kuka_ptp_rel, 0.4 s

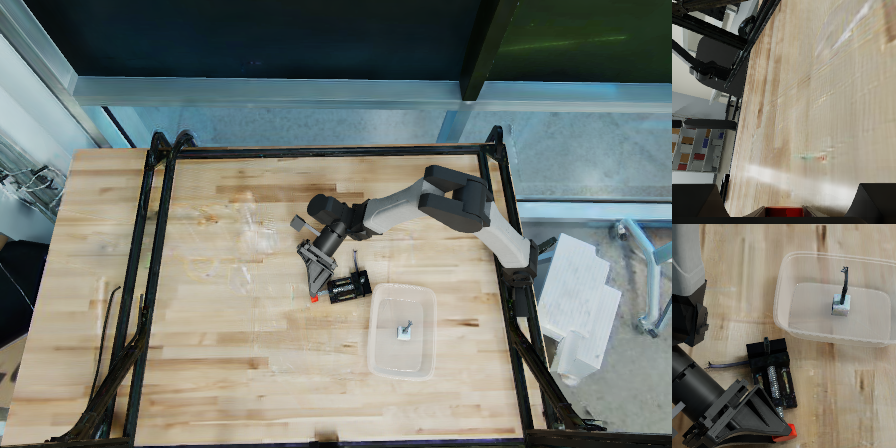R joints -15 132 75 16 -58 32, 491 34 26, 60 72 -34, 9 -49 -87, 31. Camera 446 319 1074, -1 -40 -92, -100 1 0

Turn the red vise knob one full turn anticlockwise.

PTP_REL {A1 -0.04, A2 -0.04, A3 0.56, A4 -1.33, A5 0.02, A6 -0.83}
GRIP(42.9)
